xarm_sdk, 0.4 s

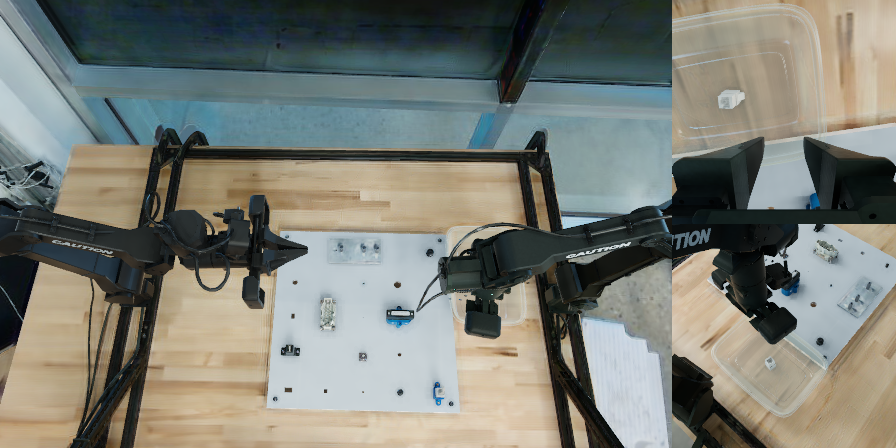R 201 19 97, 0 0 -100, 17 99 0, 35. Camera 481 294 1052, 1 -41 -91, -100 -2 0
arm.set_servo_cartesian([201.2, 19.5, 97.0, 180.0, -0.3, 170.3])
arm.set_gripper_position(378)

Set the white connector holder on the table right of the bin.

arm.set_servo_cartesian([195.0, -10.8, 94.0, 180.2, -0.3, 169.0])
arm.set_gripper_position(379)
